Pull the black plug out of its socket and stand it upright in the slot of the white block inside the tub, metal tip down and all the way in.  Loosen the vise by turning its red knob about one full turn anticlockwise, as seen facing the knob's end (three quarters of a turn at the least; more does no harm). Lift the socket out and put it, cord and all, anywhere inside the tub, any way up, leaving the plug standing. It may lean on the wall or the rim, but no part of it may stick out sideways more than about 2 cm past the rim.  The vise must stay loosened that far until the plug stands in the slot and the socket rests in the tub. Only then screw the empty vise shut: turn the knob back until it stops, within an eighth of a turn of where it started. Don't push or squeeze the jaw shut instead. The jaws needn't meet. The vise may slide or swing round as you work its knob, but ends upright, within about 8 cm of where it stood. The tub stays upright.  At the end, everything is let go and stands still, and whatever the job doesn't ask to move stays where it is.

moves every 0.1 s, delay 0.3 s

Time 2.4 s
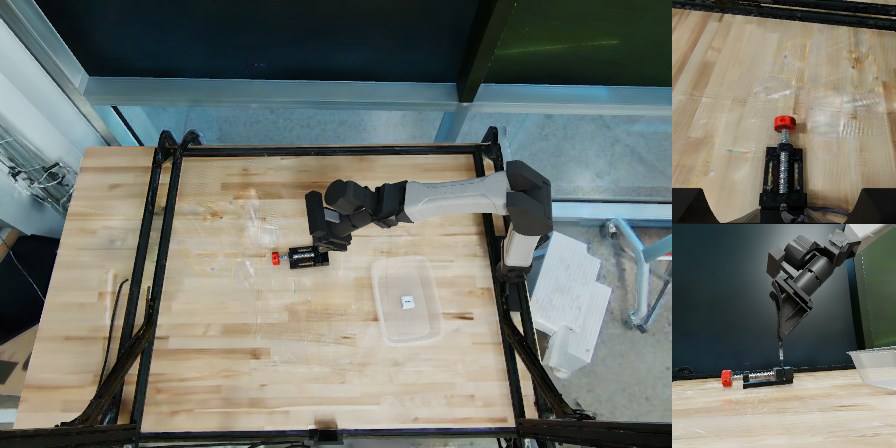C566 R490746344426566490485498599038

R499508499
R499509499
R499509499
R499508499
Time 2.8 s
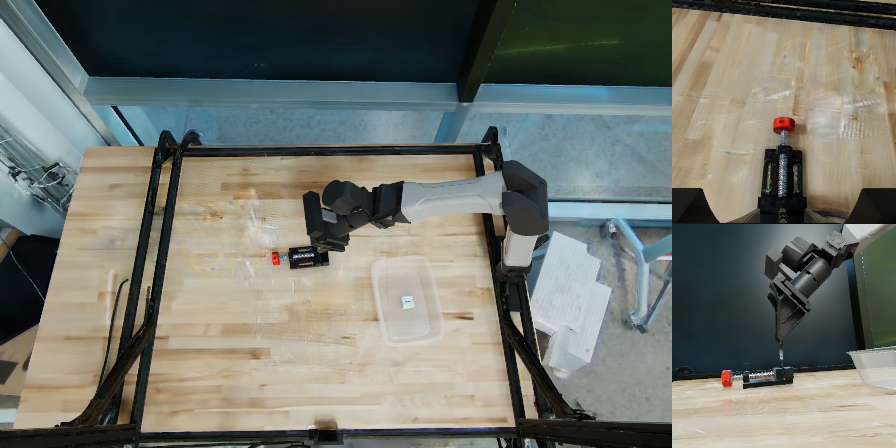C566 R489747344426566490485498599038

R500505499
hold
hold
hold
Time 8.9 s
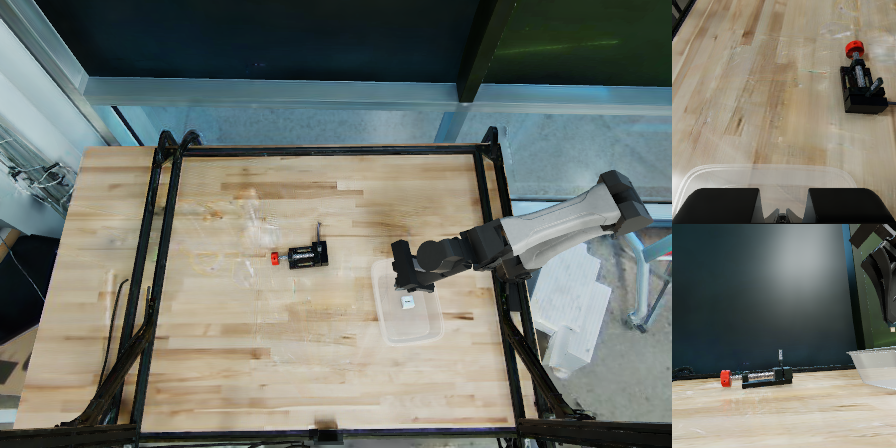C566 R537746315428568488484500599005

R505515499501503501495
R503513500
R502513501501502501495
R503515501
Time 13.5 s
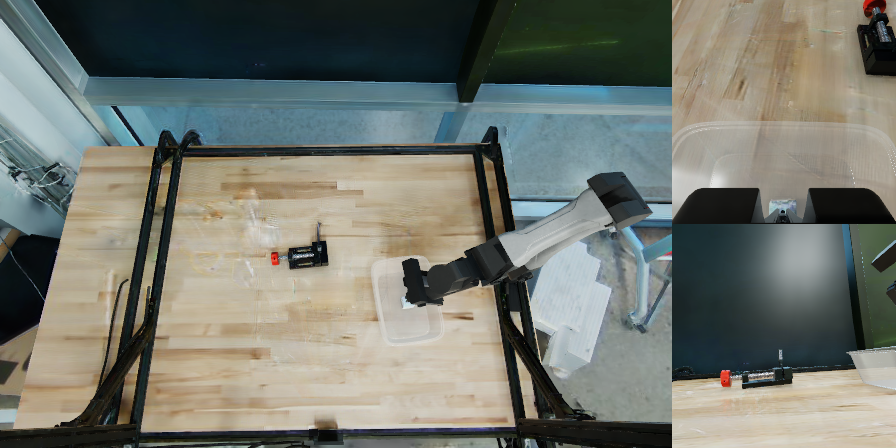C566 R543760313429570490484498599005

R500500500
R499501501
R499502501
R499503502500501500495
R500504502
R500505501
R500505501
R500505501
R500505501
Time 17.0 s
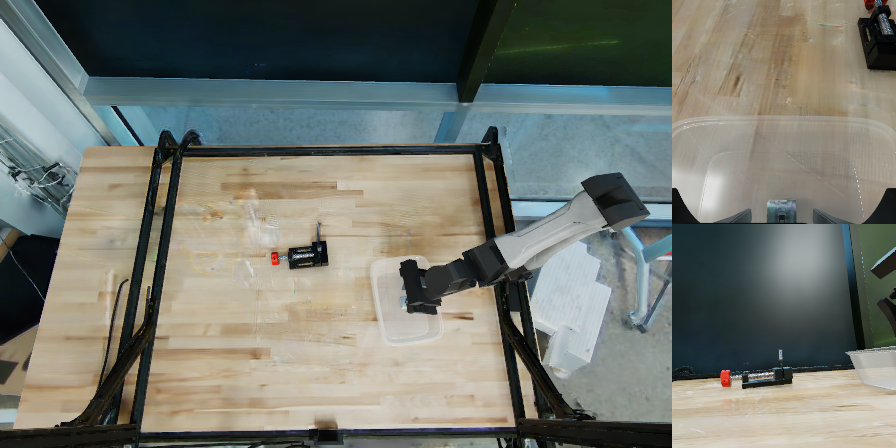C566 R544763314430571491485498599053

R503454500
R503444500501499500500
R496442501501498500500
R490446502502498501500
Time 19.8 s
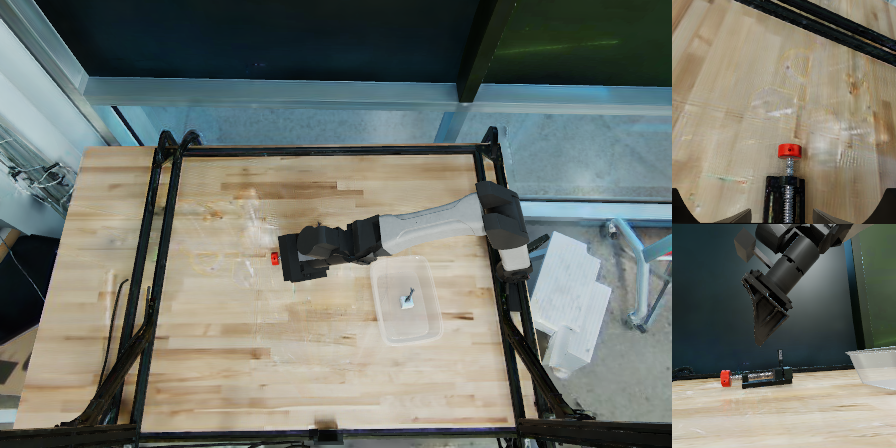C566 R475749337427567511484466593053

R470515506513500506500
R476512503514500506500
R478508502514500507500
R480504499512500507500
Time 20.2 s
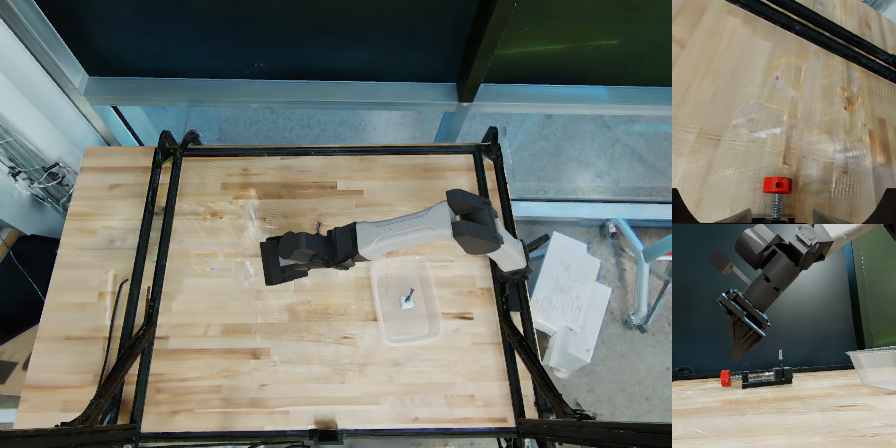C566 R466757341426565518484458589053

R483502497512499507488
R487501498512499506488
R490502499512500505495
R493505500511500503506
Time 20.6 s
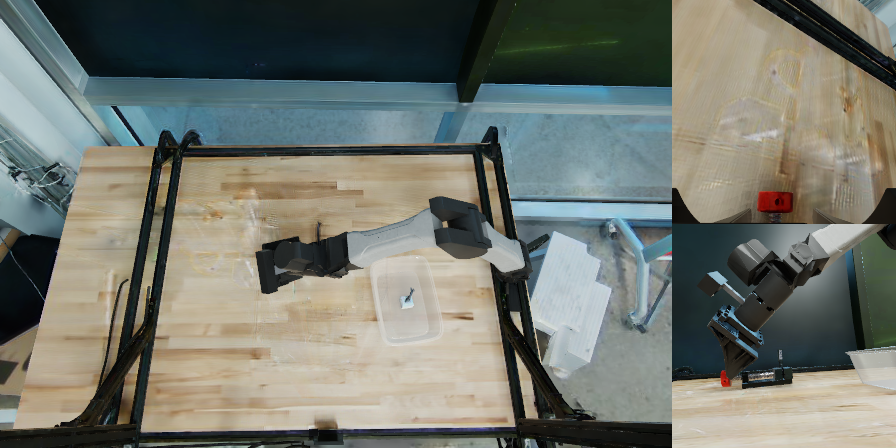C566 R463762342424561524486448584047

R497510500510500501500
R499513500509500500500
R500511499507499500500
R500509499505499500500
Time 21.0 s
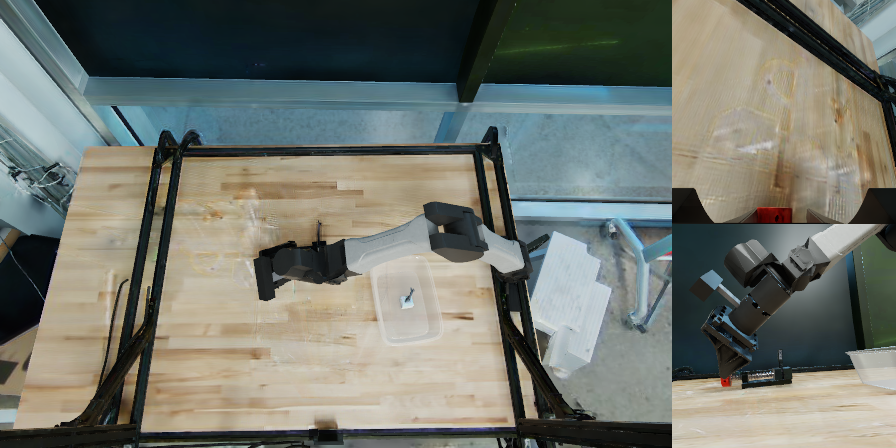C566 R460762343422555529488441580042

R500507499504499500500
R499505498503500500500
R500506498
R500506498
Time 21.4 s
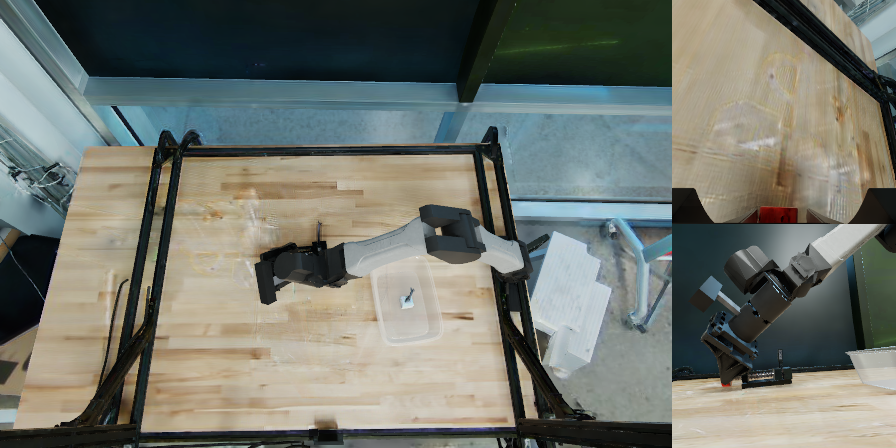C566 R460764343422554530487438578042

R500506498
R500506498
R500505498
R500505498
R500503497
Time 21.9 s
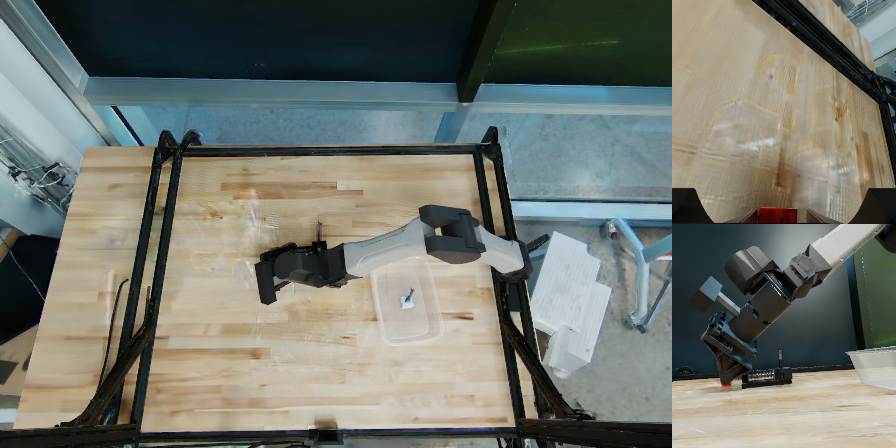C566 R460764344422554531488438577042

R500500497
hold
hold
hold
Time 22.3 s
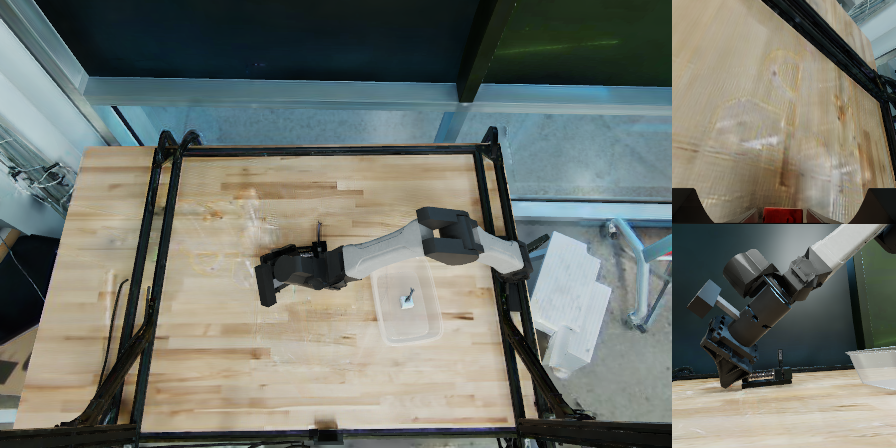C566 R460766343422554531487437576042

hold
R500500501500500500475
R500499501500500500475
R500500500499500500486
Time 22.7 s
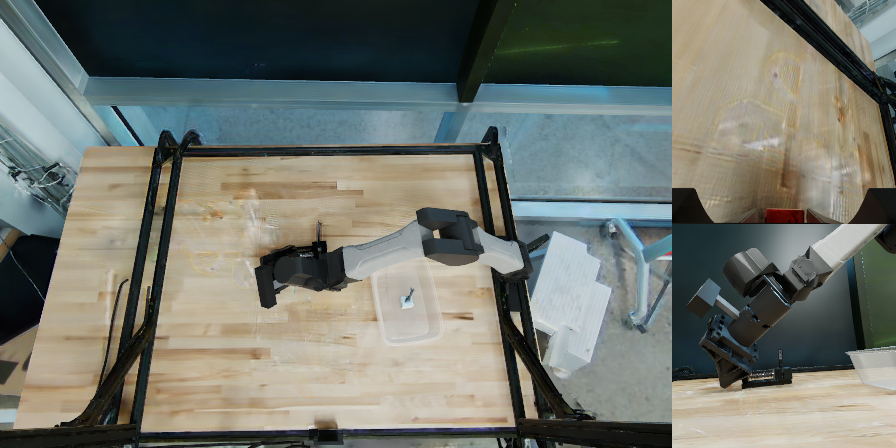C566 R460766343422554531487436576042

R500499500499499500487
R500500500499499500487
R500500499499499500487
R500500498498499500490
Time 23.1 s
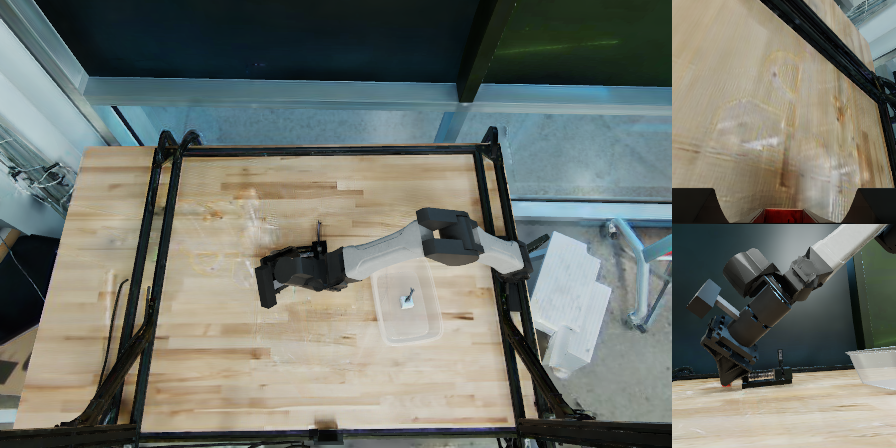C566 R460766343422553532487436576031

R500500497497499499490
R501501497493500498490
R502502496489500497490
R502502495482500496490
R503502494476500494490
R503502493471500494490
R503502493469500493490
R504501492468499493490
R505501492467499493490
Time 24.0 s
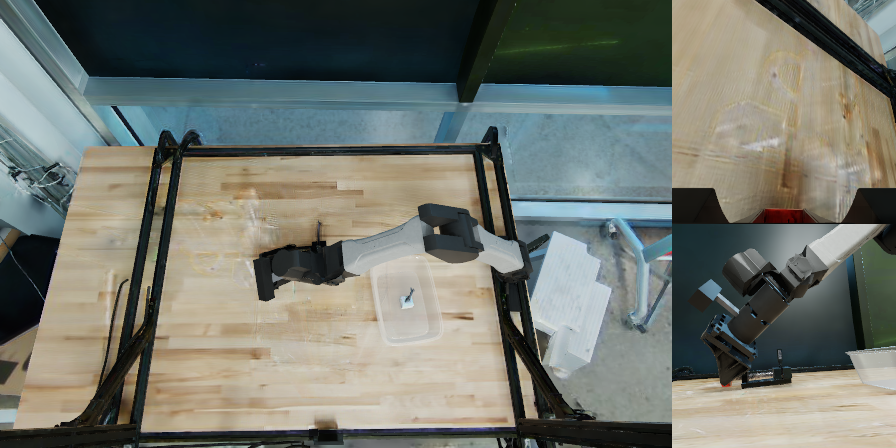C566 R460766343423559524487449585031

R506502493467499493490
R506502493468499493490
R505502493469499493490
R503501494469499493490
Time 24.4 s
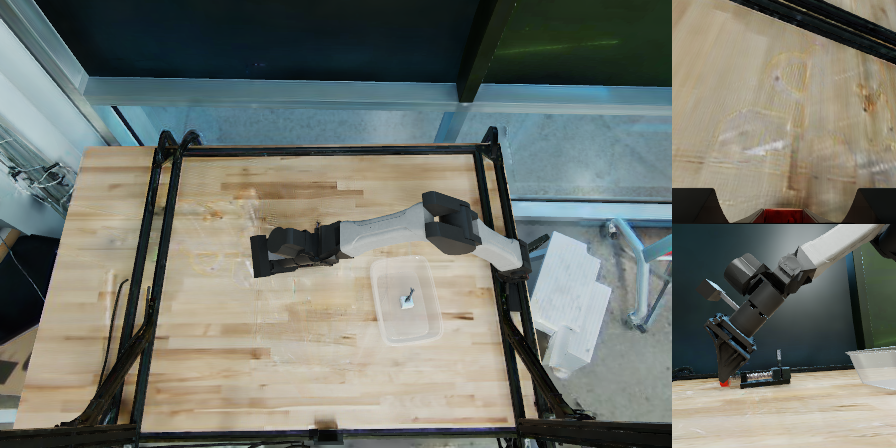C566 R460765342425566505486476596031

R502501494469499493490
R503501494469499493490
R502500495470499494490
R502500495470499494490
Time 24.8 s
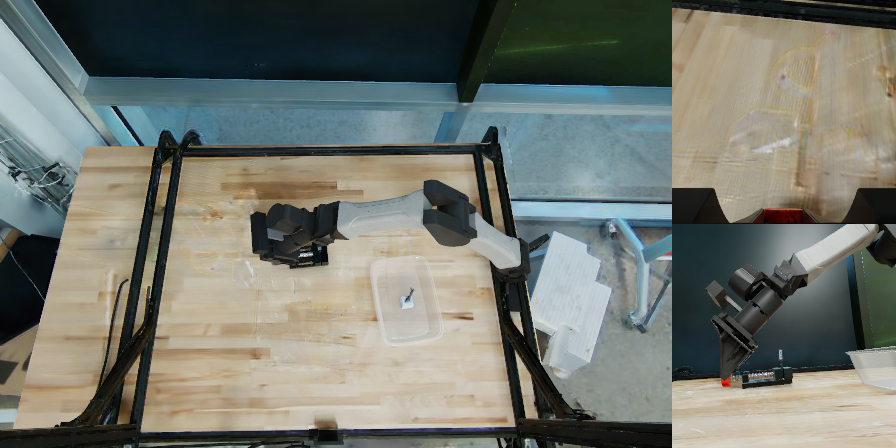C566 R460765341429568485485506599031

R502499495470499494490
R502499496470499495490
R501498496470499495490
R501497497470499495490
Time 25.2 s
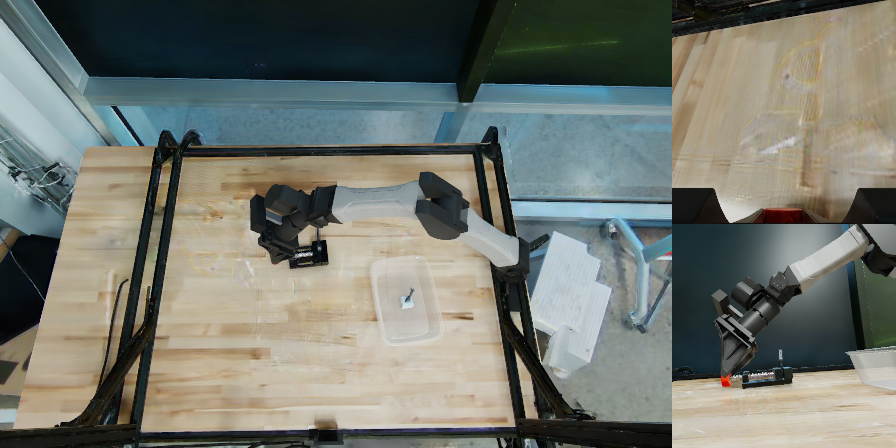C566 R461764341431565467486534593031

R500497497470499495490
R500496498470499495490
R499496498470499496490
R499496499471499496490
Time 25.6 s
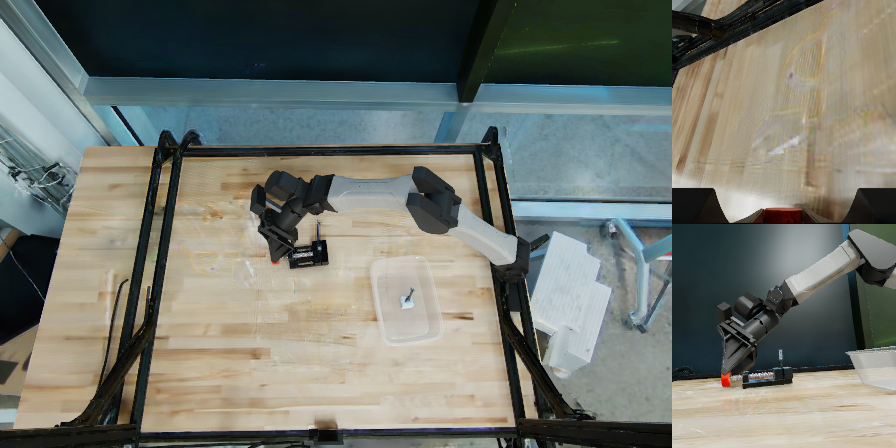C566 R461764340433555450488559580031

R499496499474499496490
R499497500478499497490
R499498501484500497514
R499499501490500498511
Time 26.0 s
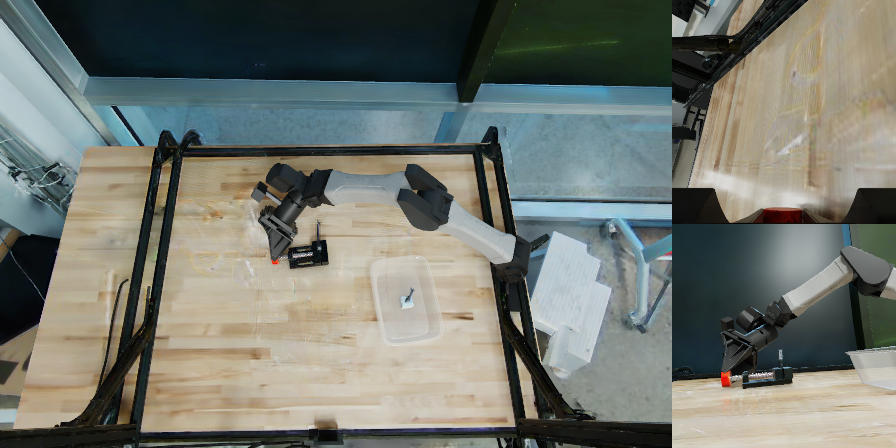C566 R461763340435542437491579561031

R500500502497499498511
R501505504504499497500
R499501506511498499505
R499498507517498501500
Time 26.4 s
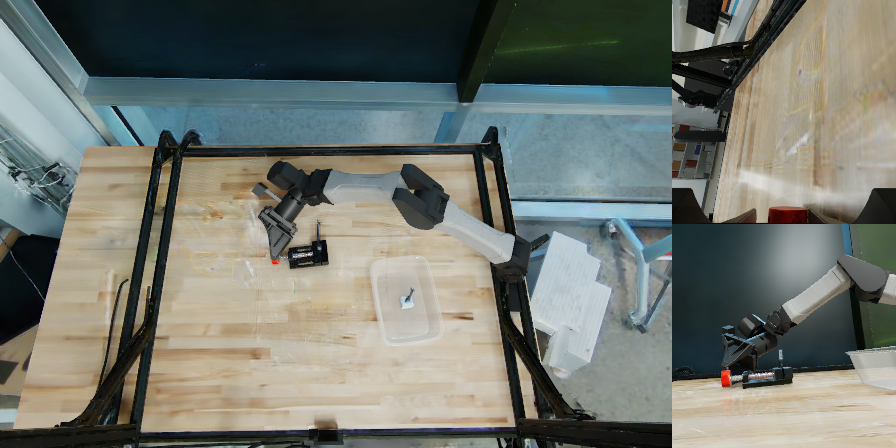C566 R461762340436535431492585551043

R496497508524499504507
R496498510528500504500
R495495507530500505505
R494489508533501507500
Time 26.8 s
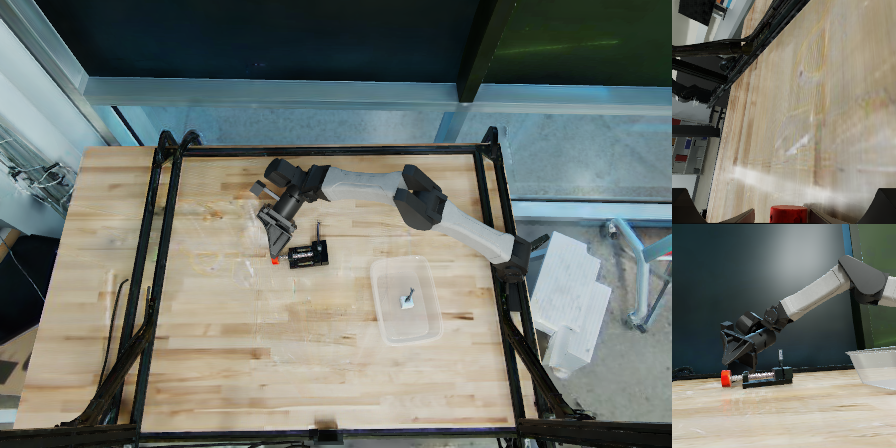C566 R461761342437541434489579560048

R493487509535503508500
R494486510535503509500
R493484510535503509500
R490483511534503511500
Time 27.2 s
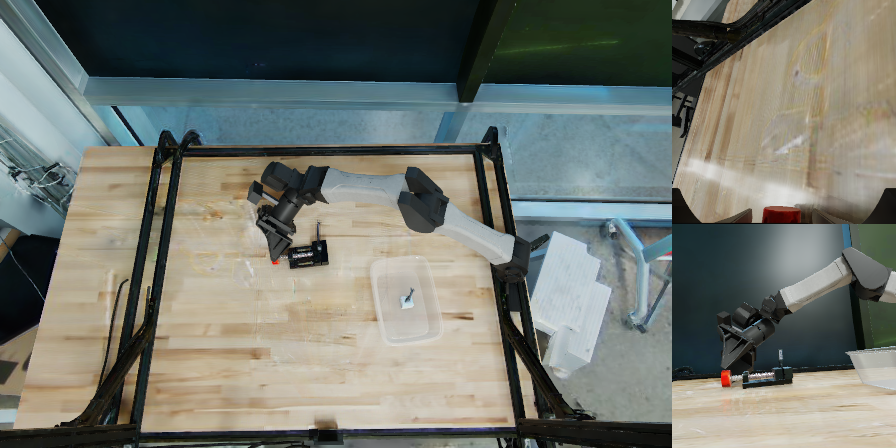C566 R461763341438554444485562577052

R490482511534503511500
R490481511534503512500
R489478511534503512500
R488476511534503513500
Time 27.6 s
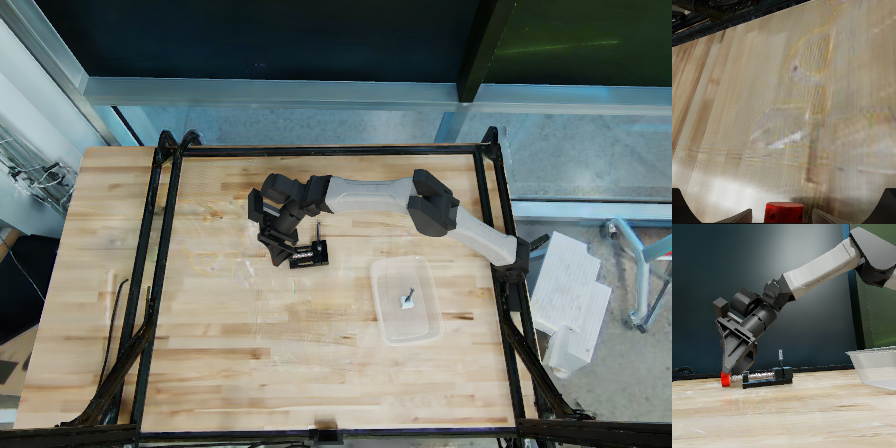C566 R462765340436566460482538591052

R488474512533504513500
R488474512533504513500
R489474512533504513500
R488473512533504513500
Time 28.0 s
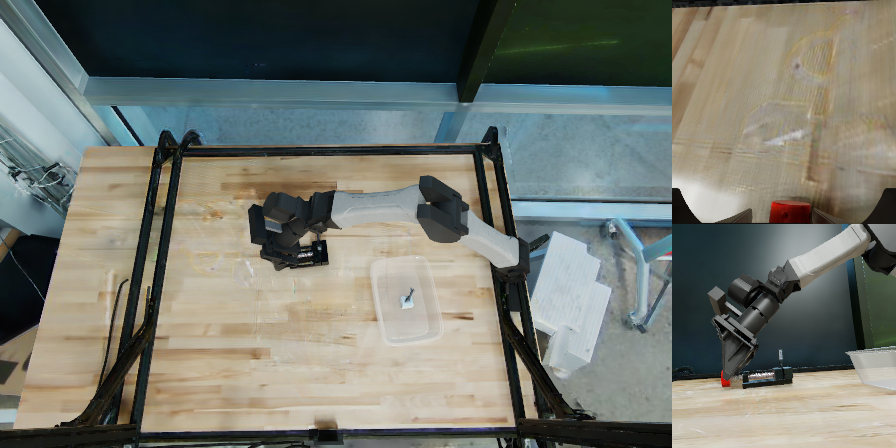C566 R462766339433571479479509597052

R489474511532503513500
R489473510532503513500
R489474509531503513500
R490475509531503513500
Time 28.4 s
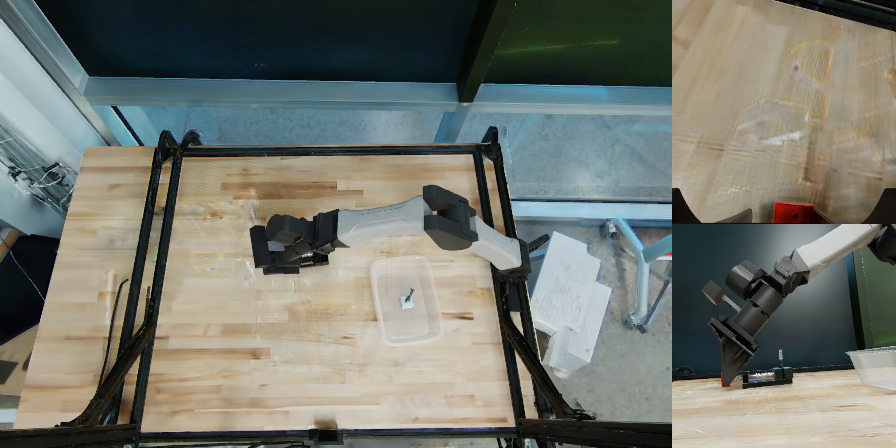C566 R462767340429571499479480596052

R491480509528503512490
R492484510525503510490
R492487511518503509494
R495492509513502506505
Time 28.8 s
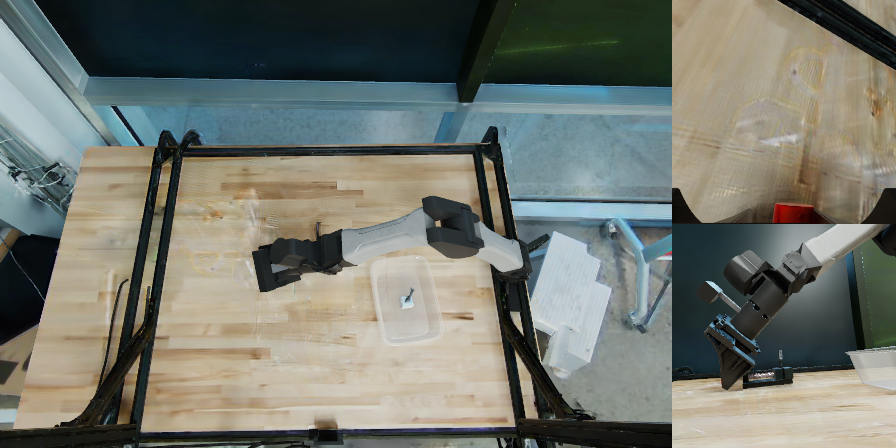C566 R462766340425564517479453586048

R496496508511502505500
R496497508508502504500
R497498507506502503500
R497500505504502502500
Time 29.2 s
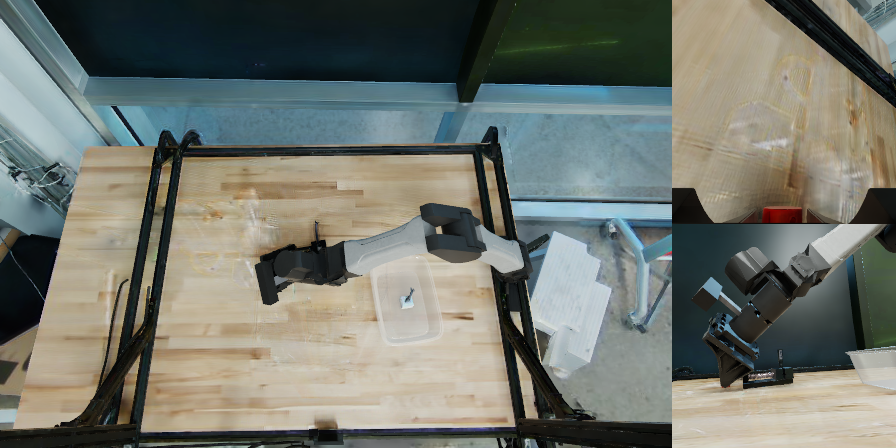C566 R461765342421557525482441579043

R497500506504502501500
R497500506503502501500
R497501506503502501500
R497500506503502501500
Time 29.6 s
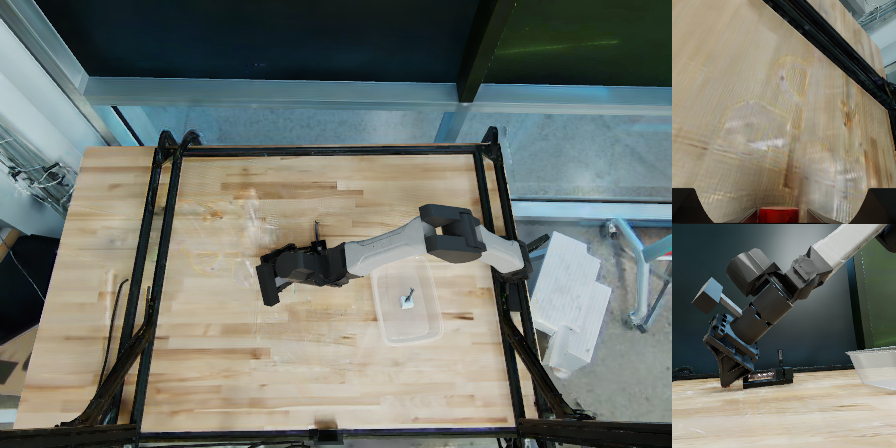C566 R460765342421556525482439577043

R498501505503502501500
R498500504503502501500
R497500505503502501500
R498500505503502501500
R498499504502502501500
R498498502
R498498501
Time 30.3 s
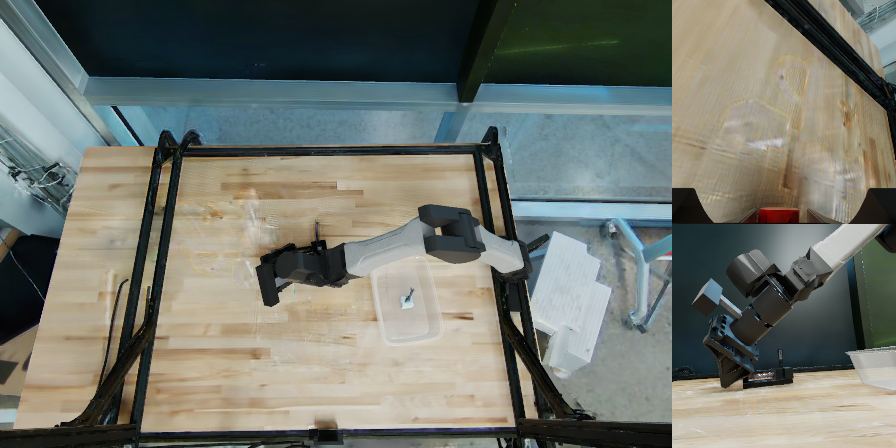C566 R460766343421555527482437576043

R498498500
R498498500
R498498500
R499498500
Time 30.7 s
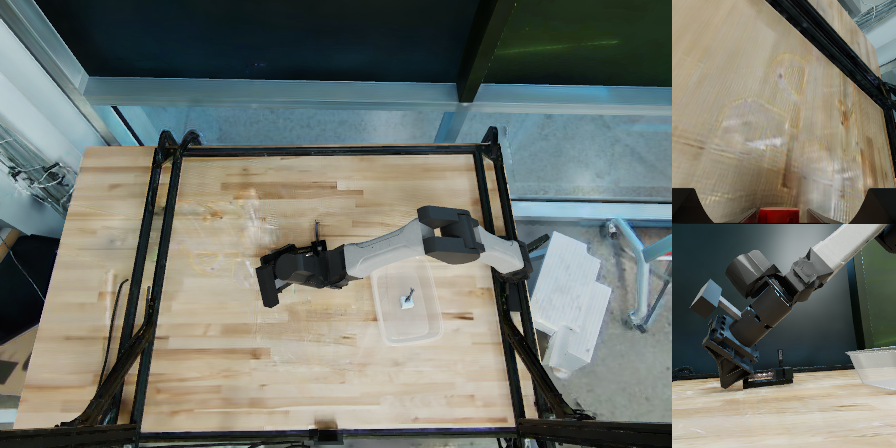C566 R460766343421554528483436575043

hold
hold
R499499500499500501475
R499499500499500501475
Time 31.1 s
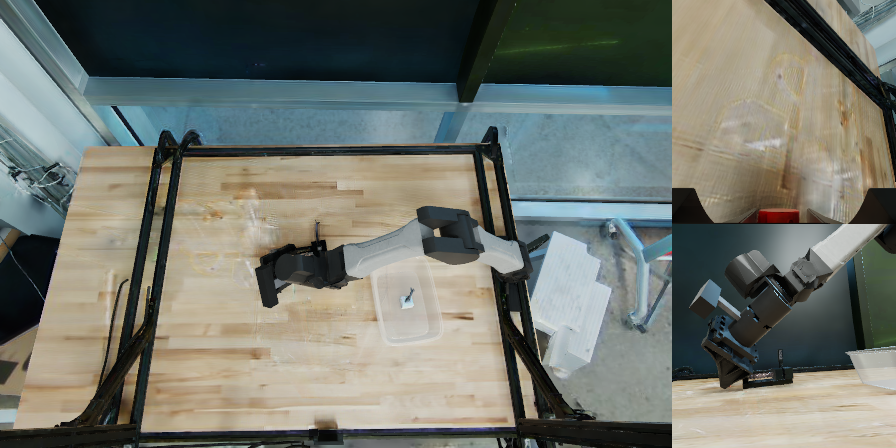C566 R460766343421554528483436575043

R499498500500500501485
R499496500499500501486
R499496500499500501486
R499496500500500501486
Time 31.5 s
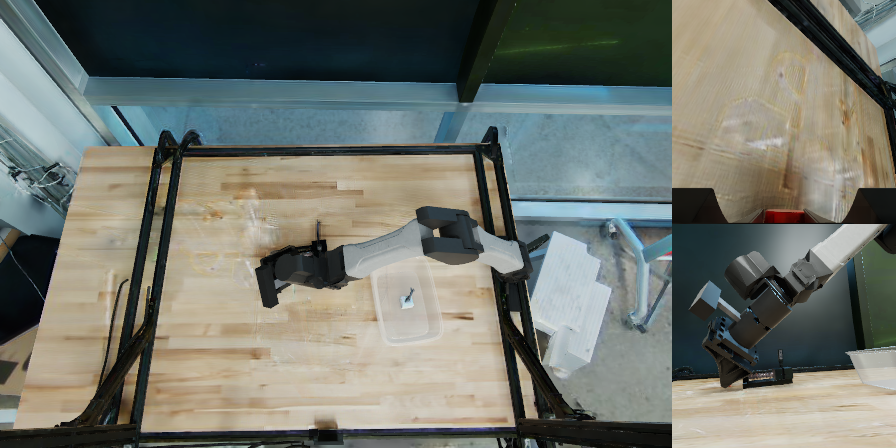C566 R460766343421554528483436575032

R499497499499500501490
R499497498497499500490
R500498497494499499490
R500499495490499498490
R502501494484499497490
R503503491479498495490
R504503490476497494490
R506504489473497492490
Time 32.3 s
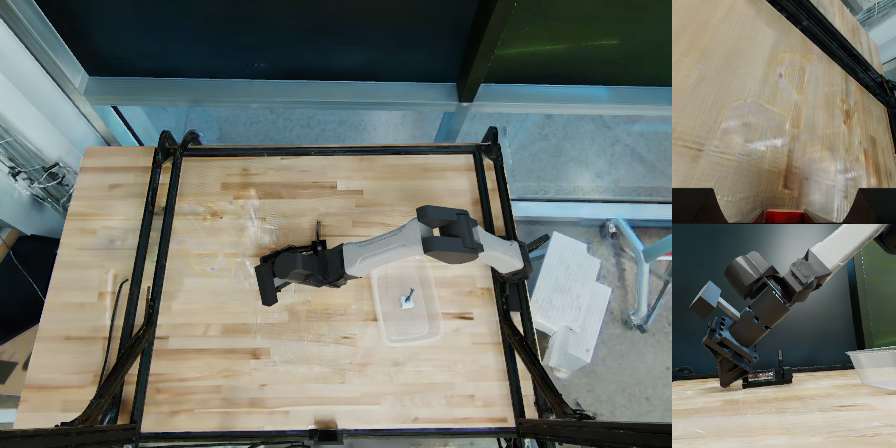C566 R460767343421556526483441579032

R508504489472497491490
R509505489472497491490
R509505489472497491490
R508504489472498491490
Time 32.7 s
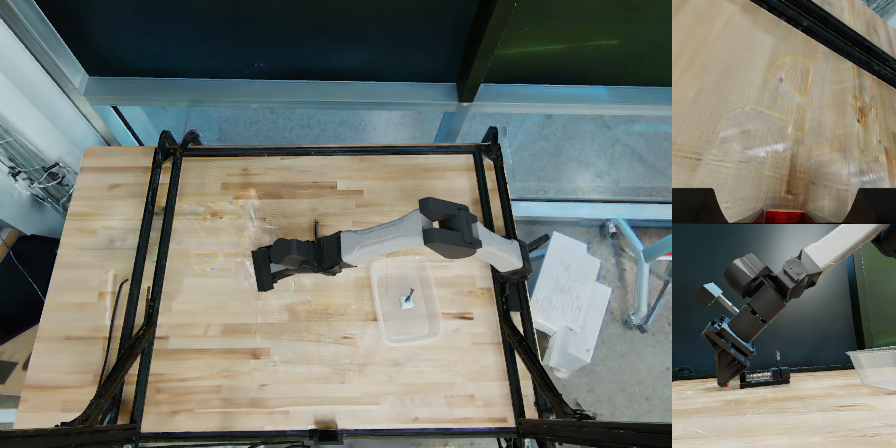C566 R459767342423563512482460590032

R508505490472498491490
R507506490472498491490
R507506490472498491490
R507505490472498491490
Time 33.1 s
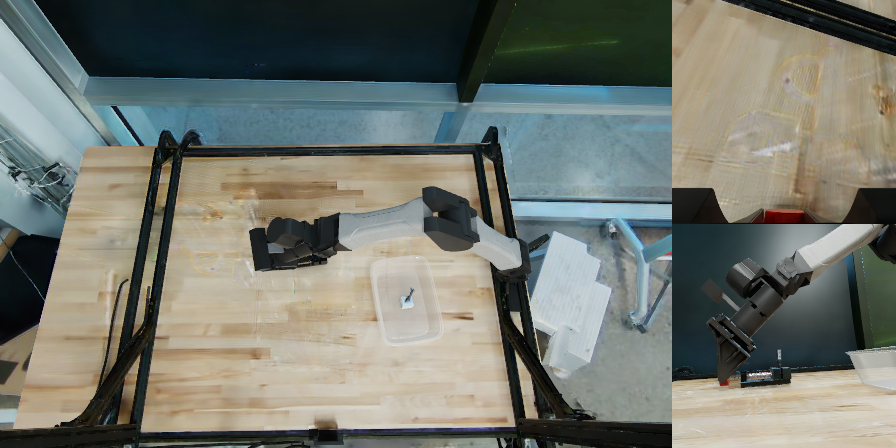C566 R459766341426567495480485597032

R508504489472498492490
R508503490472498492490
R508502490472498492490
R507502490471498491490
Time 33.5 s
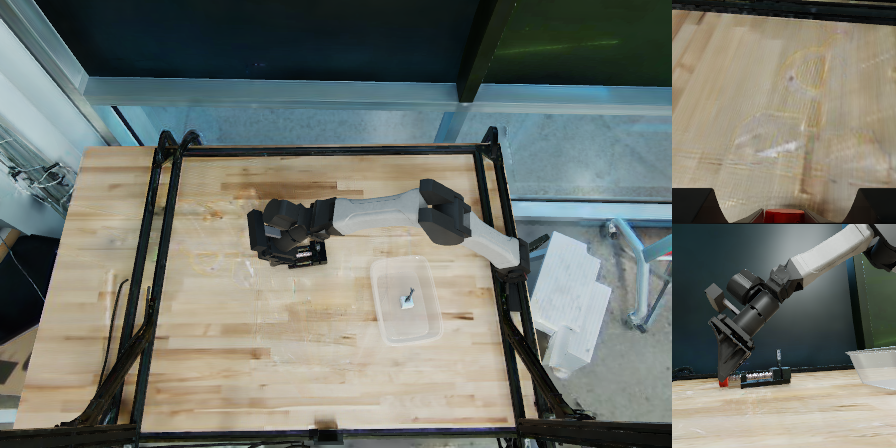C566 R459766340430568479481511598032

R507501490471497492490
R507500490471497492490
R507499490471497492490
R507499490471497492490
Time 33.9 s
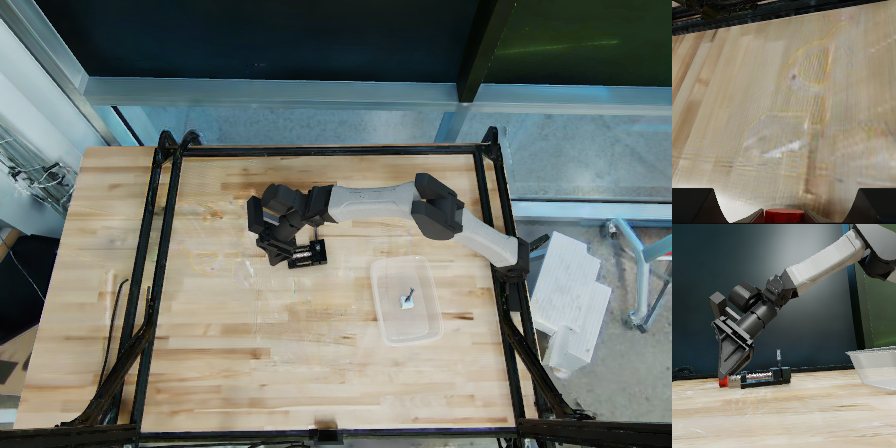C566 R459765340433564463482535592032

R507498490471498493490
R507497490471498493490
R506497491471497493490
R505496491470497493490
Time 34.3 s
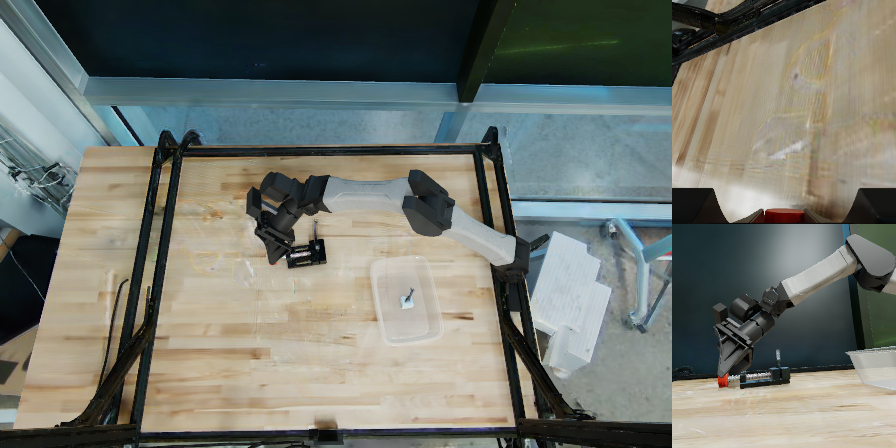C566 R459765339435556448484557580032

R505497491472497494490
R506498490475497494490
R506499490480497494514
R506500490484497495511
